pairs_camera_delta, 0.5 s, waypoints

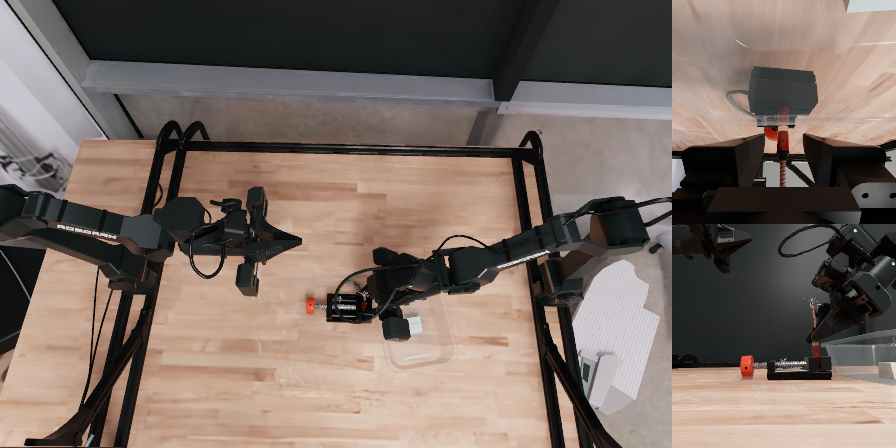R 59 165 995, -73 34 58, 9 90 -42, 36. Camera 1039, 0 -43 -90

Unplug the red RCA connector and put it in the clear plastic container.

position x=+0 y=+0 z=+0 rotation rx=-0.1 ry=+0.1 rz=+0.4 grip=-36
